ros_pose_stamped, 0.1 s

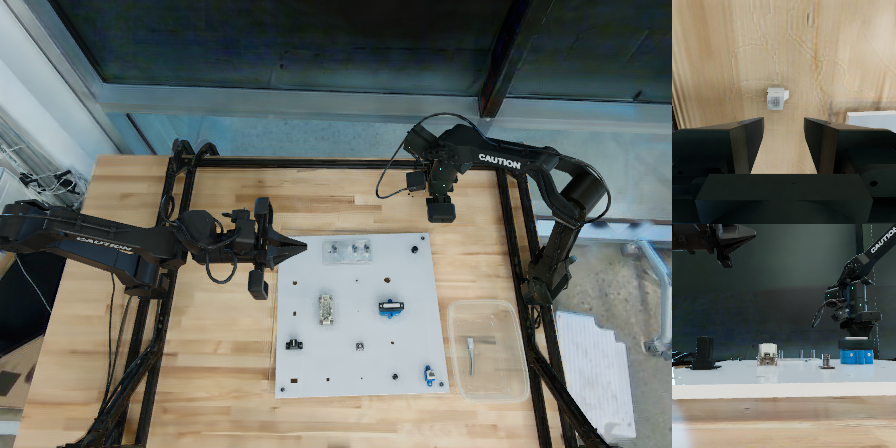R 235 -223 73, -1 1 -100, -1 100 1, 35. Camera 474 303 1049, 1 -42 -91, -100 -2 0
pose: {position: {x: 0.2352, y: -0.2234, z: 0.0728}, orientation: {x: 0.003, y: -1.000, z: -0.003, w: 0.004}}
gripper: {position: 0.0349}

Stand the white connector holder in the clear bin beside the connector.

pose: {position: {x: 0.2335, y: -0.2266, z: 0.0665}, orientation: {x: 0.003, y: -1.000, z: -0.001, w: 0.004}}
gripper: {position: 0.0356}
